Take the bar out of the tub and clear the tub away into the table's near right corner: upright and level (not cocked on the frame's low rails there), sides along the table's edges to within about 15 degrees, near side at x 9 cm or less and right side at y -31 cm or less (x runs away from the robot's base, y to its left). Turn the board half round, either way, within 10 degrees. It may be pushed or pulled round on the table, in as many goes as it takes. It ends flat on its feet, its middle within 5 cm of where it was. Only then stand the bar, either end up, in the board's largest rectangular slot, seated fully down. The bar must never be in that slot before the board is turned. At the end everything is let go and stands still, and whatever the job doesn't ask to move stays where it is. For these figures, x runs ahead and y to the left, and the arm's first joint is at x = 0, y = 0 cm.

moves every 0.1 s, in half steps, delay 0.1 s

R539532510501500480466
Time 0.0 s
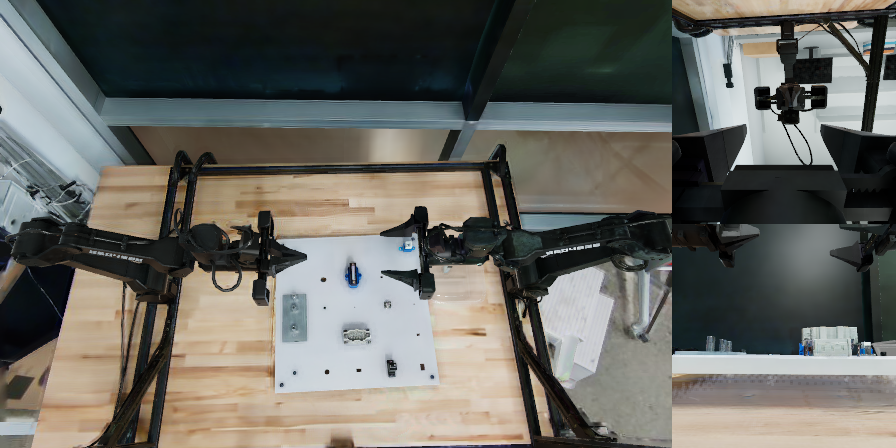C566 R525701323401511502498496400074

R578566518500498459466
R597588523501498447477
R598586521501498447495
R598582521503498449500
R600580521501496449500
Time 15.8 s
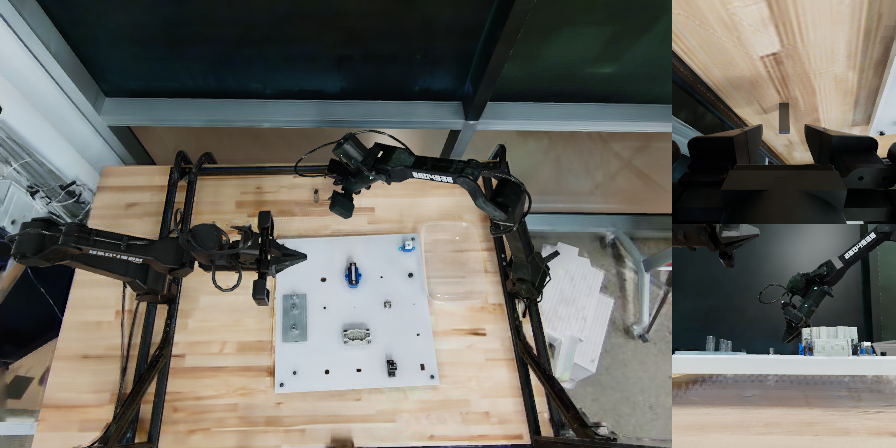C566 R506745383449585513475500403045

R612480465497490479500
R617494462495488472500
R619504462496486468500
R621504461496486468500
R621506461496486468500
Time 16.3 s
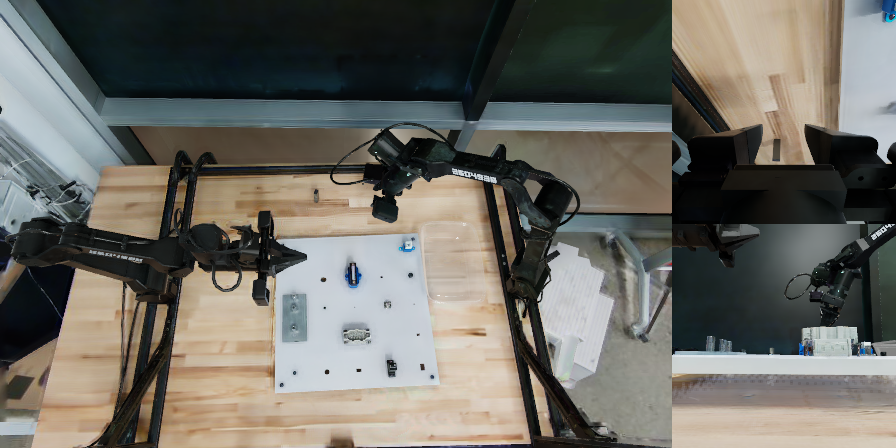C566 R532742375467594506485501401045

R621506461496486468500
R621506463496486468500
R620506460496486468500
R610508466497488472500
R601514468496490474500
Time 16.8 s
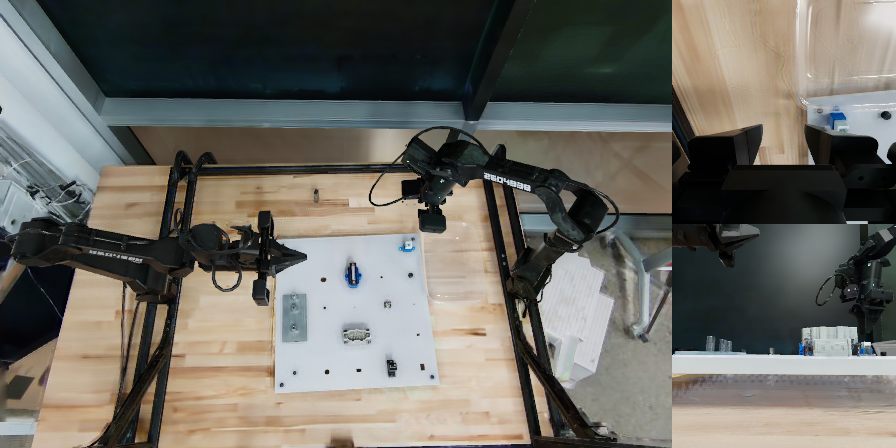C566 R562743365493600500497500400045

R581522473497494479500
R567528480498496483500
R535518490500498492500
R511506497
hold
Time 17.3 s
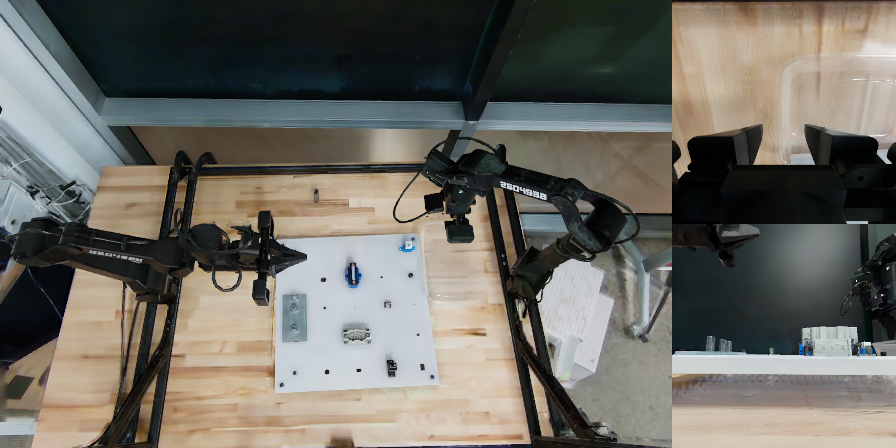C566 R575746361504600499501499400045

hold
hold
R502528500
R502554500
R502560500
R502552500
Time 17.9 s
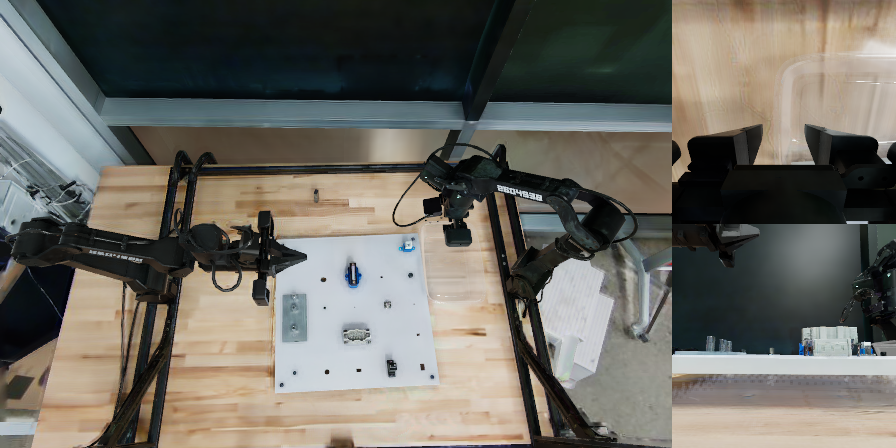C566 R576754361504600499501499400045

R500528500
R500510500
hold
hold
hold
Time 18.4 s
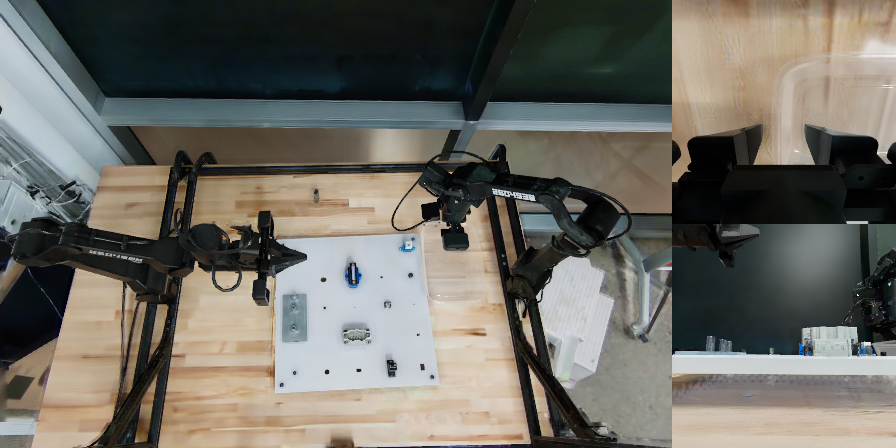C566 R576758361504600499500499400045

hold
R500500498500500500460
R500500500500500500460
R500500500500500500467
R500500500500500500487
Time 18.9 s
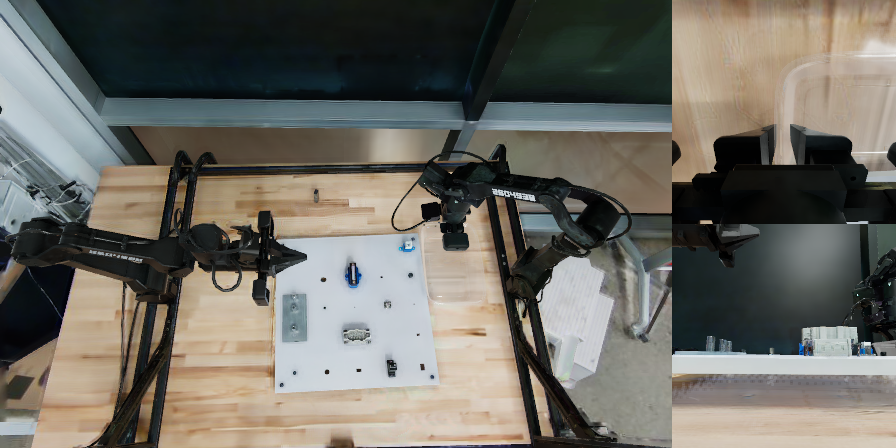C566 R576758361504600498500498400012

R500500500500500500487
R500500500500500500487
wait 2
R509498521
R521496540
R523496564
R521498578
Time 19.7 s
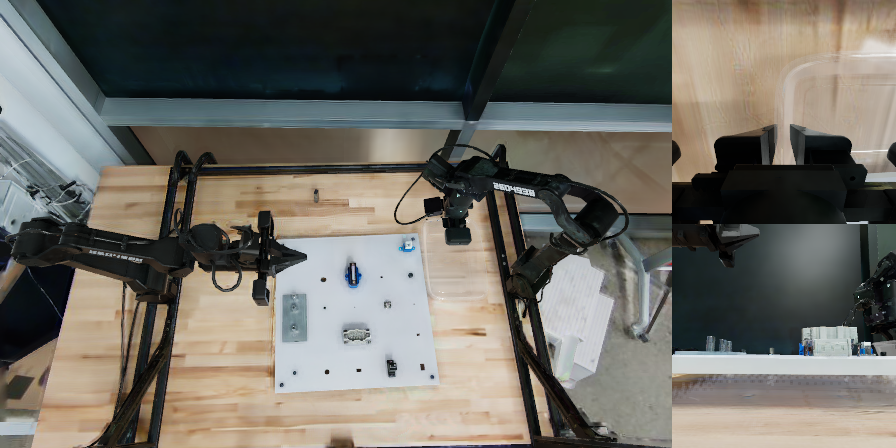C566 R578758367503600497500497400012

R518498589
R519500596502498500490
R518500598
R519500596
R519500587
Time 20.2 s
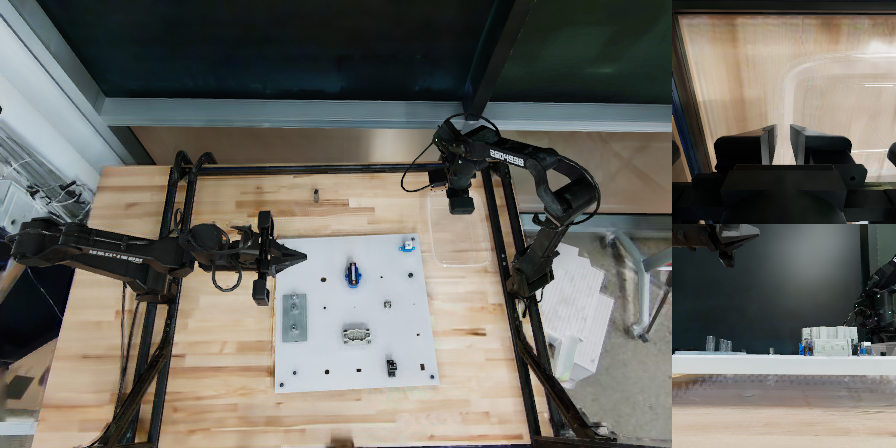C566 R583758390503600497501497400012

R516500583502498499490
R514500567
R512502557
R509504531
R503504513
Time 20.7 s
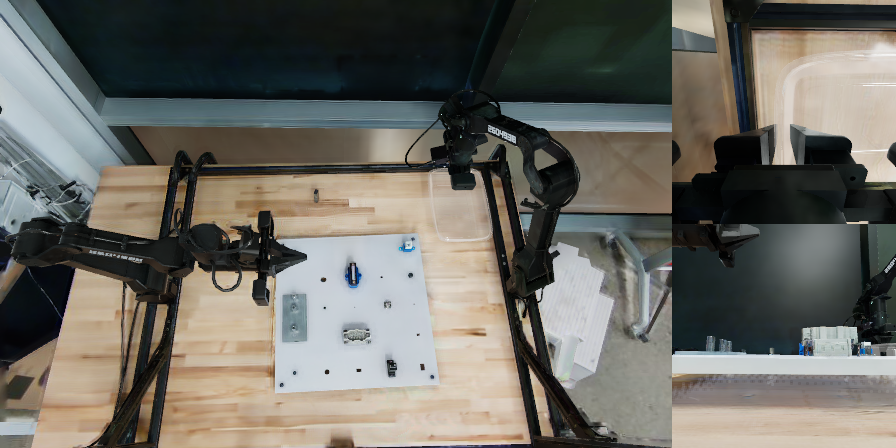C566 R586758405503600497502497400012

R501504502
R501504502
hold
hold
hold
hold
R501504502
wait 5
R500504500500500500540
R502504500498500500540
R501502502500500500540
R500498500500500500532
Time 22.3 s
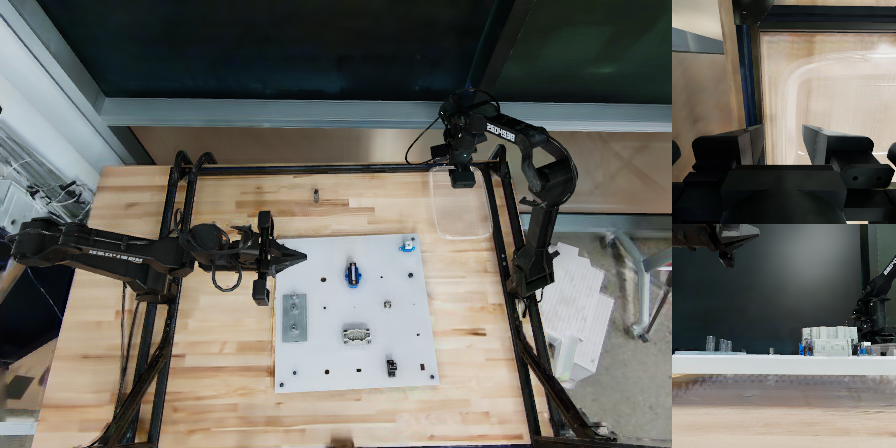C566 R586759405503600498502498400053

R500500500500500500518
R500500500500500500508
hold
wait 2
R497464495
R496432491500502500500
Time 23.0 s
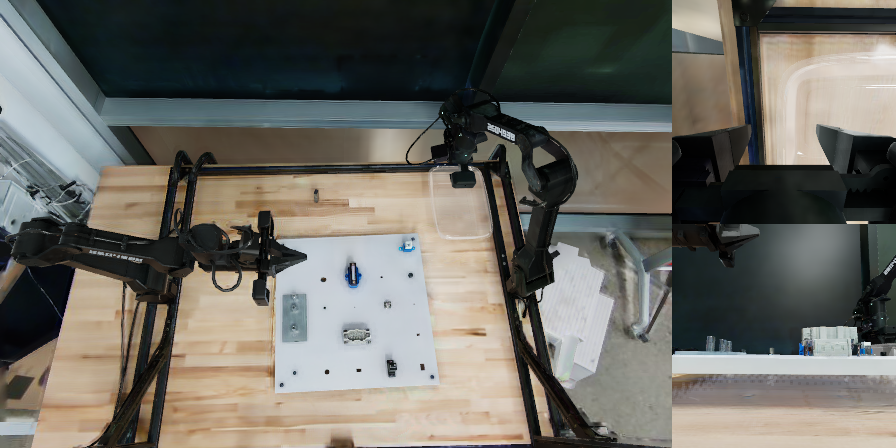C566 R586757406503600498502498400070

R481422470500518500500
R470434449500532500500
R450458419500552500500
R441476398500566500500
R435492384500576500500
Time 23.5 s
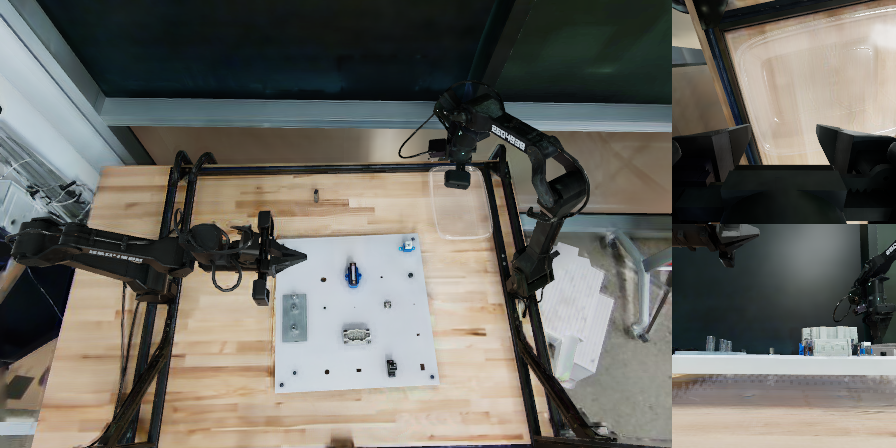C566 R575742387504600497464499407070

R435494382500578500500
R434496380500580500500
R431496381500582500500
R433498382500580500500
R431496381500580500500
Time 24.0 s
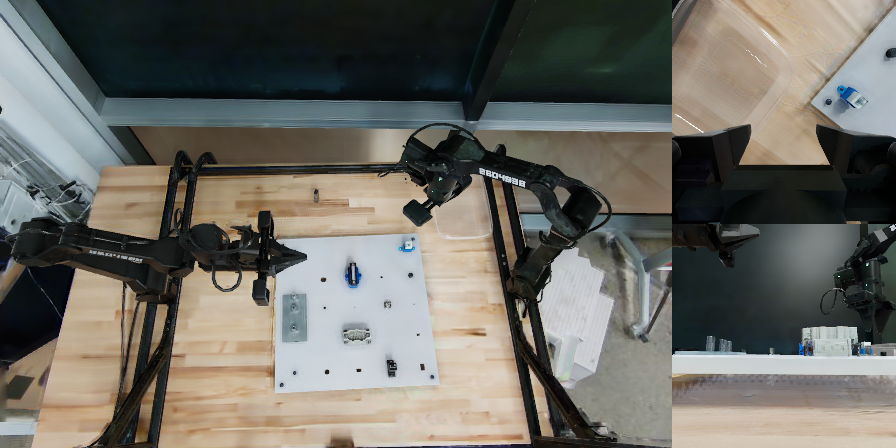C566 R560741360504600498416502446070

R431496381500580500500
R427496382500578502500
R428498385500576500500
R426500386500574500500
R424500386500574500500
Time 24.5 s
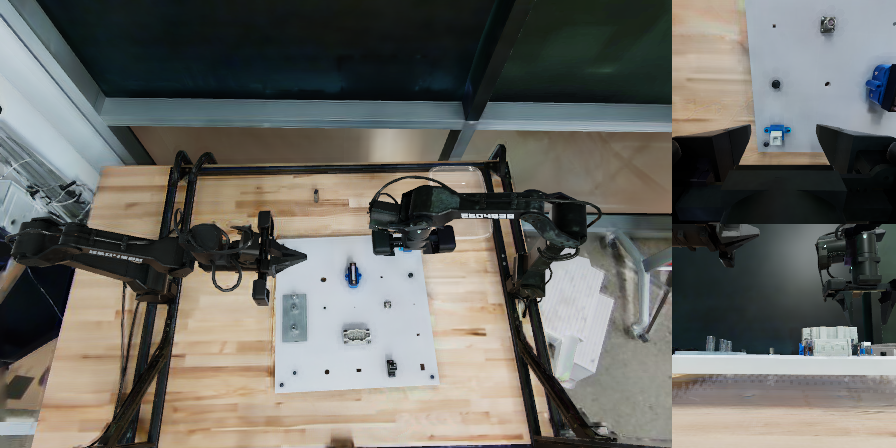C566 R540741328503600499401503516070

R424500384500574500500
R424500386500574500500
R426500386500572500500
R429502391500568500500
R431506398500566500500
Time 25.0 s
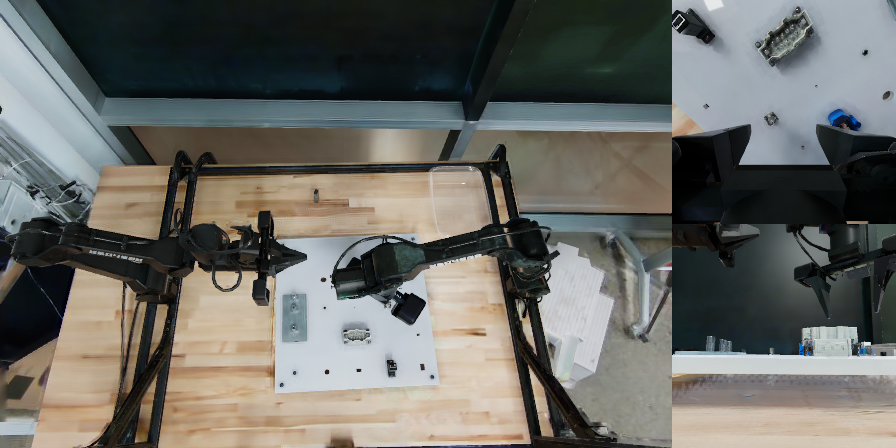C566 R522742299502600500428502570070

R446516414500552500500
R456522431500538500500
R476516463500518500500
R492504490500506500500
hold
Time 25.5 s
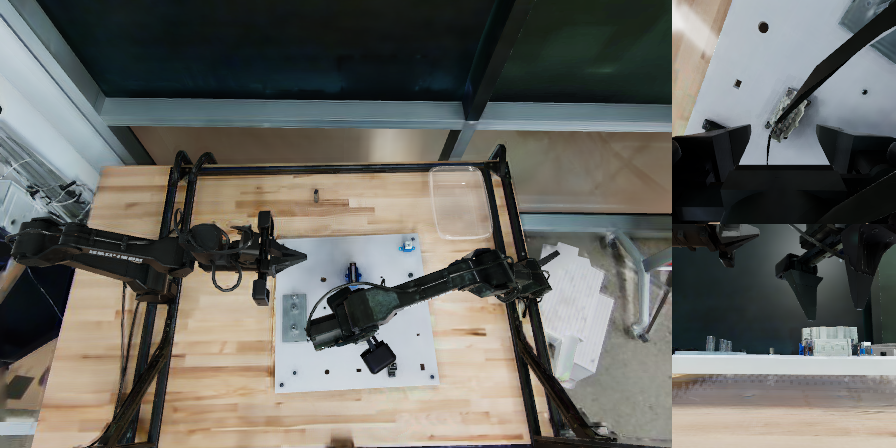C566 R514746288502600500446501584070

hold
hold
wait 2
R500522500
R500544500
R499552498
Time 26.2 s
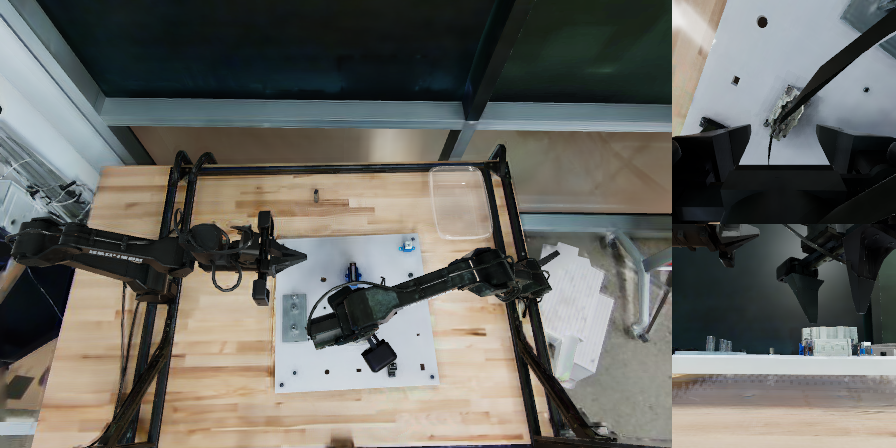C566 R515750289502600500446501584070

R498548500
R500540500
R500536500
R500518500
R500506500
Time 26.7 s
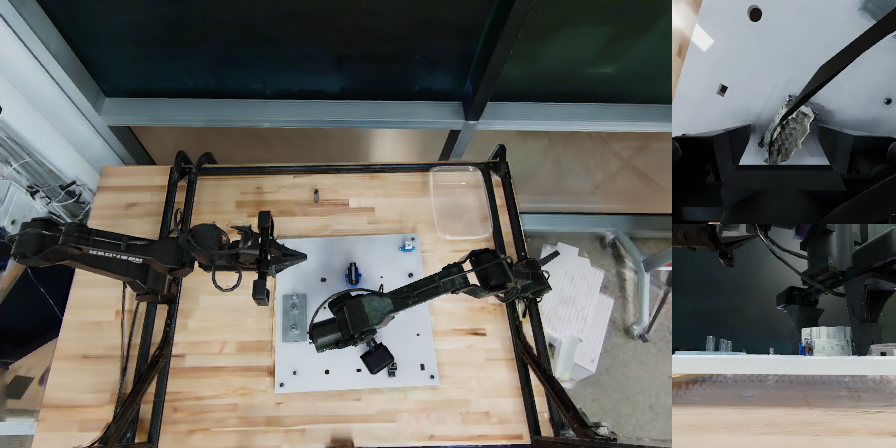C566 R515758289502600500445501584070

R502506500
R502506500
R500504500
R500504500
R500506500
R500506500
R500506500
R502506500
R502506500
R502506500
R500506498
R500506500500500500460
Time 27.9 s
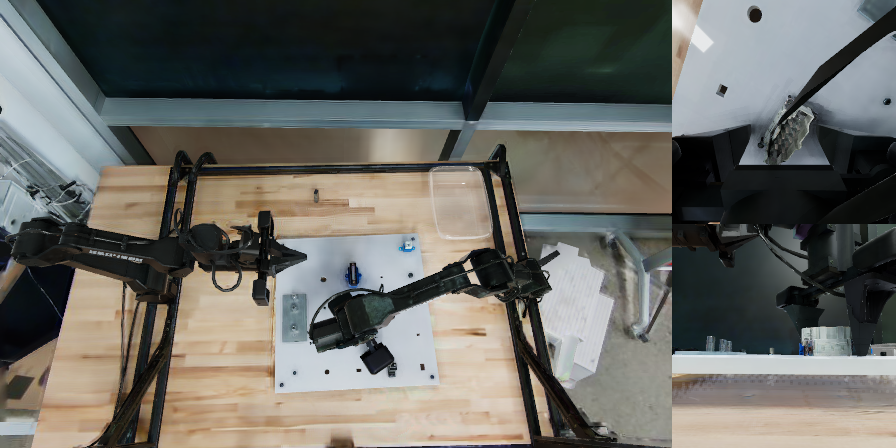C566 R515758289501600500445501584064

R501504502500500500460
R502506500500500498460
R500496502498502500460
R502500500498500500460
R502502500500500500460
